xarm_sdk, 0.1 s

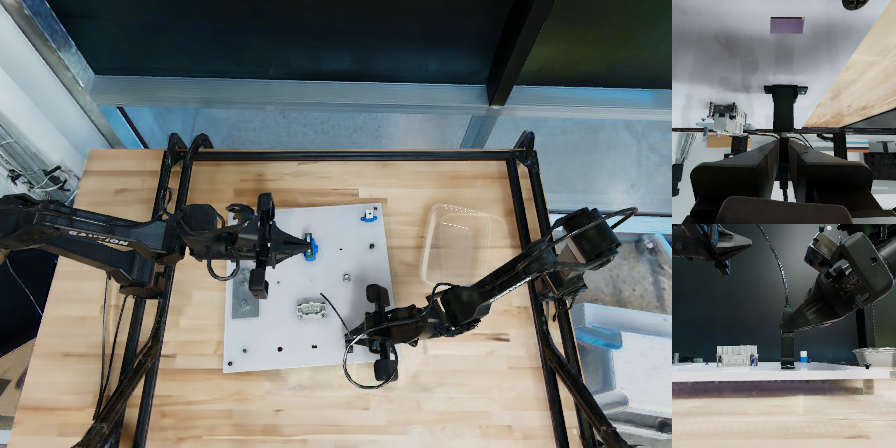R 458 119 85, 85 4 -53, -6 100 -1, 7. Camera 486 304 1036, 0 -42 -91, -100 1 0
arm.set_servo_cartesian([457.7, 119.0, 84.7, -179.2, 58.1, -176.2])
arm.set_gripper_position(77)

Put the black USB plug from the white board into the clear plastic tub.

arm.set_servo_cartesian([458.7, 118.7, 88.3, -179.7, 58.6, -176.6])
arm.set_gripper_position(0)
